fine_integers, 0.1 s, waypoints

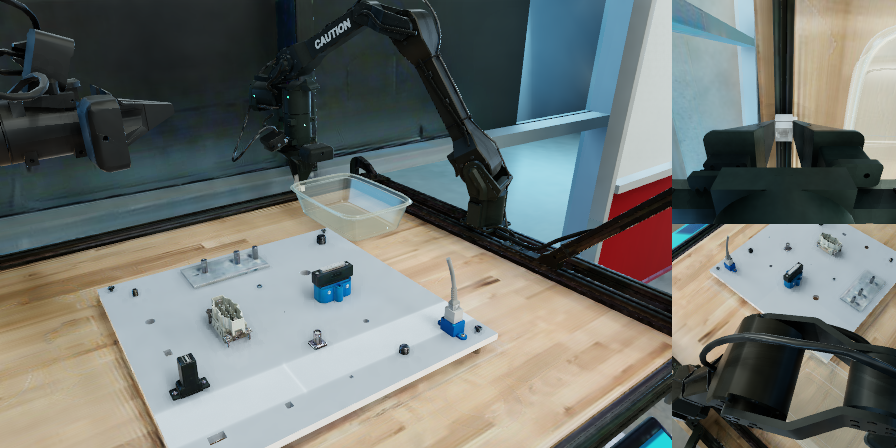R 165 -370 45, -1 0 -100, 0 100 0, 18. Camera 696 548 396, -52 -76 -40, -83 56 0
16521,-36969,4547,36,-31314,41,1814

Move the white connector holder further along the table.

17244,-37004,5874,-46,-31424,-6,0
